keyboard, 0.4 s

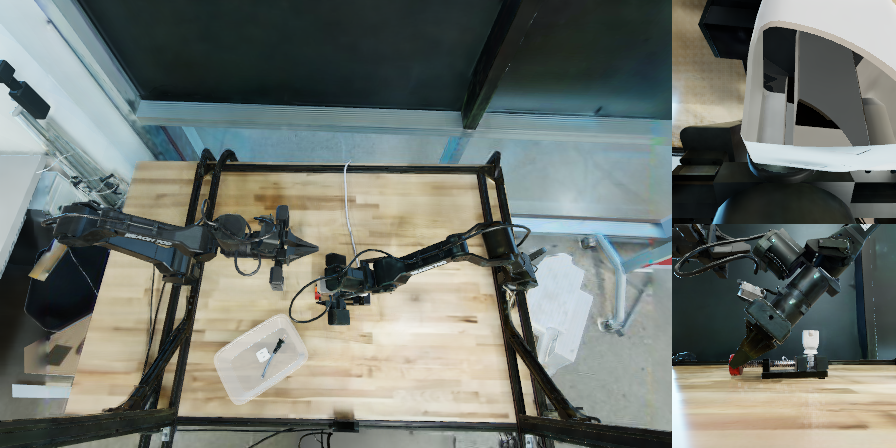R -47 1002 247, -68 74 1, 5 6 -100, 43. Camera 1030, 0 91 42, 100 0 0

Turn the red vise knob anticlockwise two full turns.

> r1 w1 k1 q1 x15
